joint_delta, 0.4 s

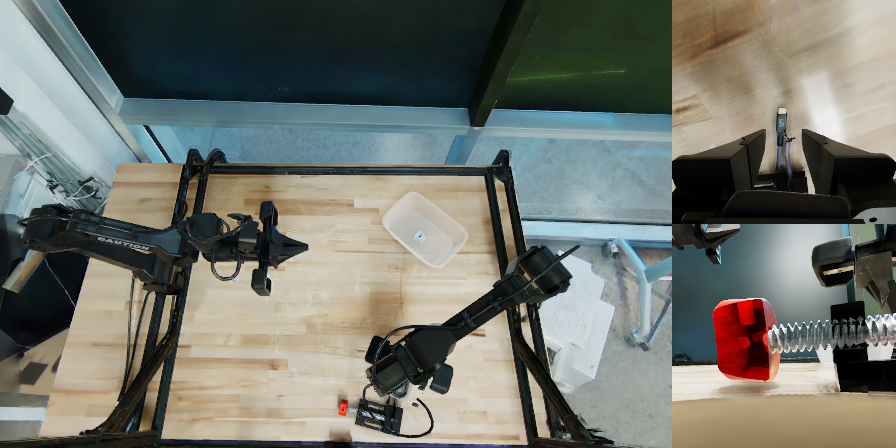R joints 31 116 80 -52 -3 -36, 319 202 44, 1 7 -100, -93 38 2, 32. Camera 470 299 1047, 1 -43 -90, -100 -1 -1

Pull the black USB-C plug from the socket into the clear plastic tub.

R500524491530498503496
